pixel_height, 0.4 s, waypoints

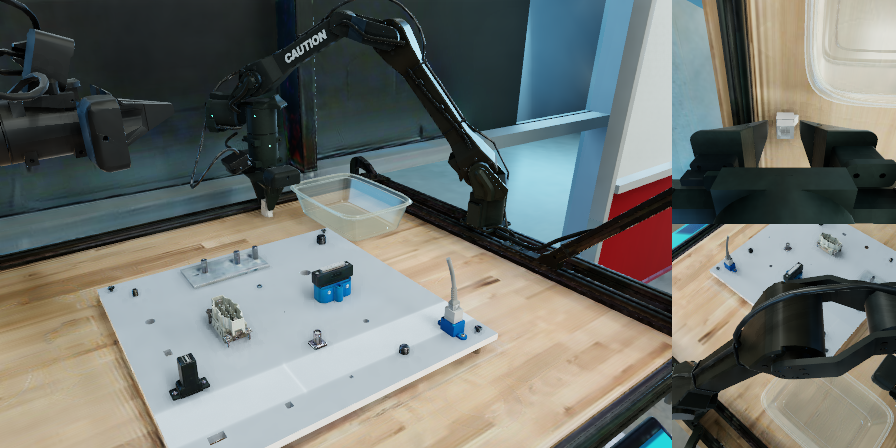R -140 368 963, -1 100 1, 57 1 -82, 33. Camera 396, 0 40 92, 100 0 0

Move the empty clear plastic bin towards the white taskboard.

R271172087499501499501
